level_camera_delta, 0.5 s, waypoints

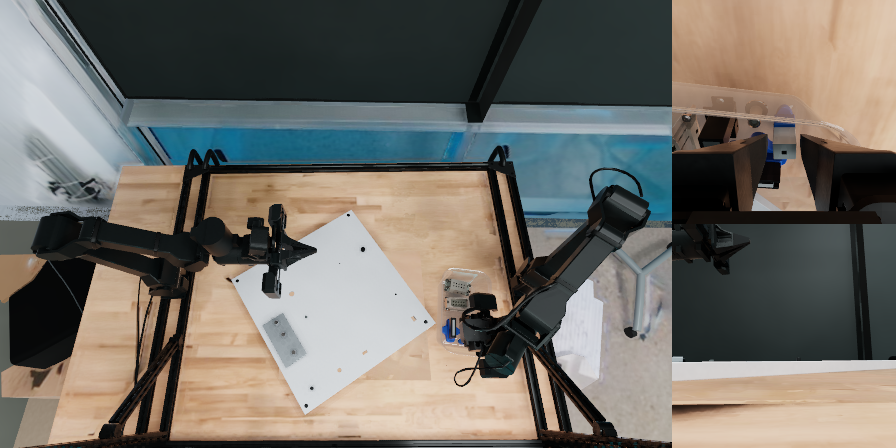R 314 991 154, -31 95 0, 0 0 -100, 25. Camera 1028, -1 90 43, 100 1 0

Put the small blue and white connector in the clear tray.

R500471503499500500498
